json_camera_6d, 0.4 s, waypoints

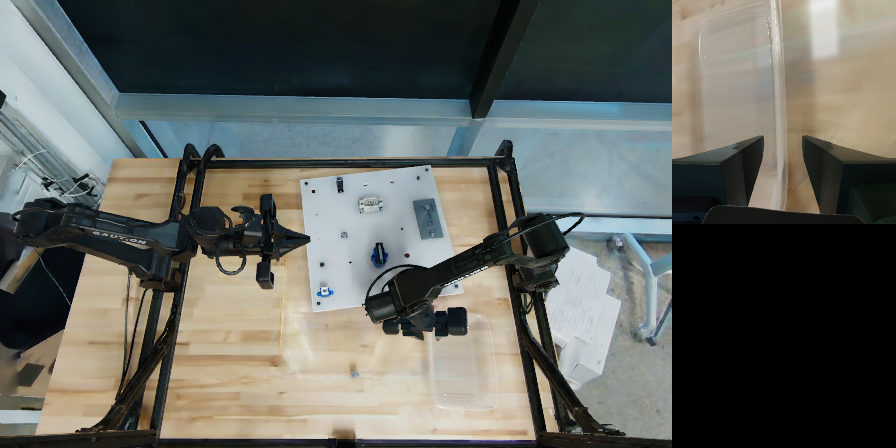R 223 271 968, 33 68 66, -92 9 37, 31. Camera 1024, -1 -43 -90
{"arm": {"position": [0.223, 0.271, 0.968], "rotation": [-0.192, 0.729, -0.657, -0.925, 0.089, 0.370], "gripper": 0.031}}

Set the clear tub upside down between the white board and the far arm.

{"arm": {"position": [0.219, 0.262, 0.962], "rotation": [-0.265, 0.623, -0.736, -0.908, 0.095, 0.407], "gripper": 0.037}}
